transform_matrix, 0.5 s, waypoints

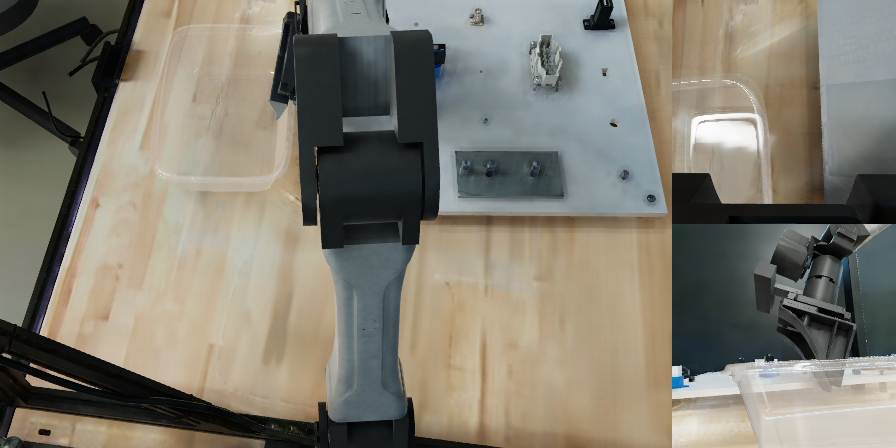R 389 129 33, 33 33 -88, 8 -94 -32, 35. Camera -192 1 843, 48 7 -87, 14 -99 0
matrix: 0.939 0.082 0.335 0.389 -0.033 -0.945 0.326 0.129 0.343 -0.317 -0.884 0.033; gripper: 0.035

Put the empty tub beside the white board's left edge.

matrix: 0.926 0.095 0.366 0.367 -0.041 -0.937 0.347 0.107 0.376 -0.337 -0.863 0.105; gripper: 0.034
